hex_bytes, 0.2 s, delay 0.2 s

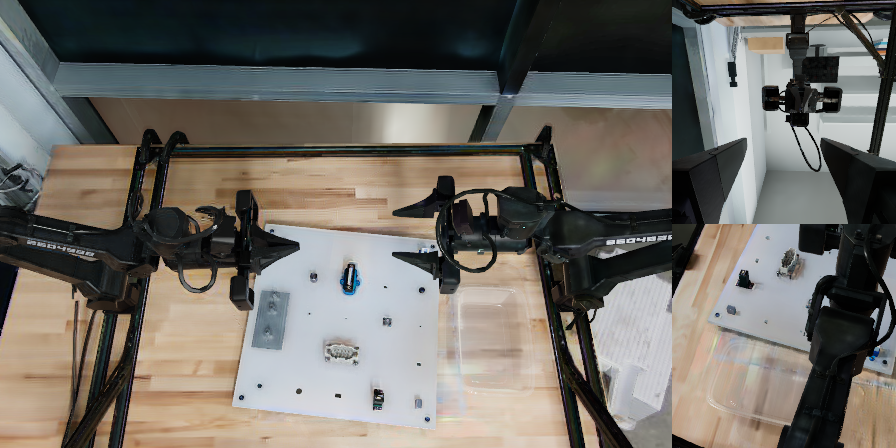R 100 750 333, -99 9 5, -5 -1 -100, 68. Camera 1043, 0 91 42, 100 0 0

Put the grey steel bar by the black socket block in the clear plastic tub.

8DB90D7C680F91F7FB805
